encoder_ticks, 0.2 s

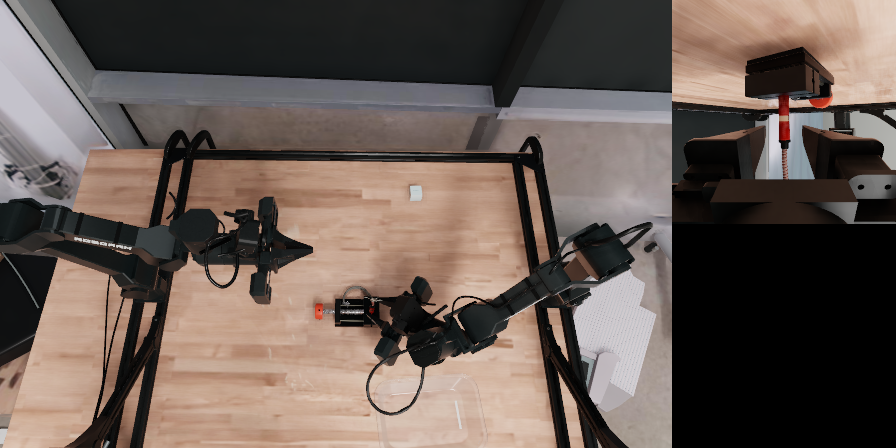R joints 26 105 42 23 49 33, 407 55 71, 78 -45 -42, 50 86 1, 35. Camera 484 321 1057, 1 -43 -90, -100 -2 0
2344,3243,2521,2310,2600,2425,35

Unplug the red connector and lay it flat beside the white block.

2338,3246,2522,2320,2591,2414,0
